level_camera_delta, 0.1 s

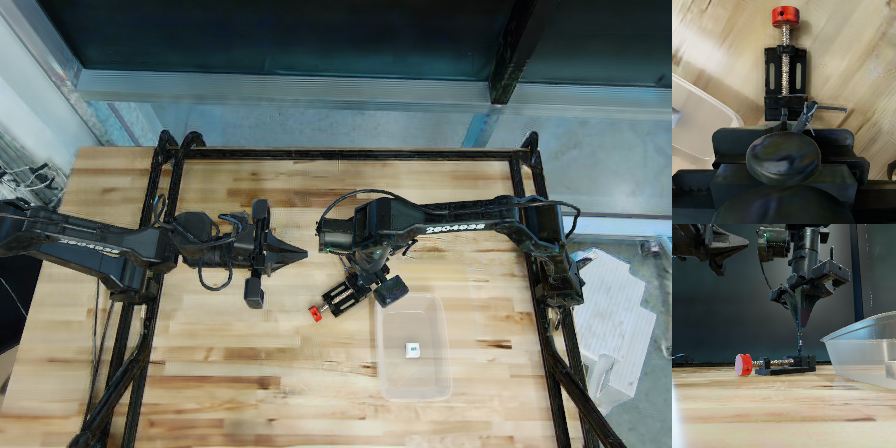R 56 923 313, -9 100 -4, -55 -1 84, 6. Camera 1025, 0 91 42, 100 0 0

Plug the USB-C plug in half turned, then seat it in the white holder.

R500506500500500500494
